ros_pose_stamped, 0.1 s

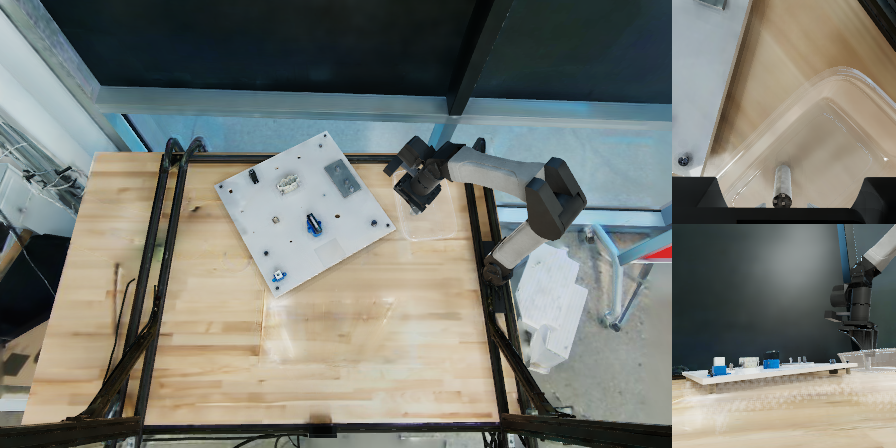R 189 -185 54, 15 -12 -98, -65 -76 0, 36. Camera 445 306 1058, -2 -40 -92, -100 0 2
pose: {position: {x: 0.1889, y: -0.1849, z: 0.0545}, orientation: {x: 0.934, y: -0.343, z: 0.091, w: 0.032}}
gripper: {position: 0.0363}

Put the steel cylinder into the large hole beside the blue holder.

pose: {position: {x: 0.1985, y: -0.1895, z: 0.0478}, orientation: {x: 0.937, y: -0.339, z: 0.081, w: 0.029}}
gripper: {position: 0.0371}
